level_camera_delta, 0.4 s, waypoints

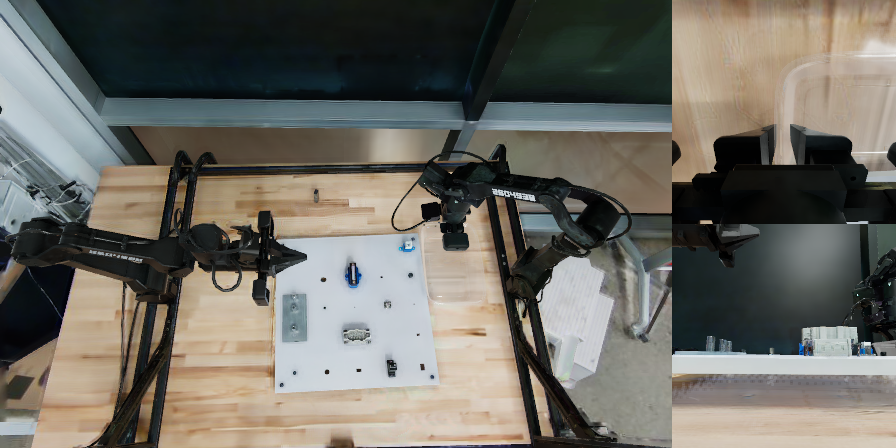R 299 1019 455, 2 100 -2, 0 -2 -100, 13. Camera 1059, 0 91 42, 100 0 0

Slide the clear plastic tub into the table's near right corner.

R504499508499500500487
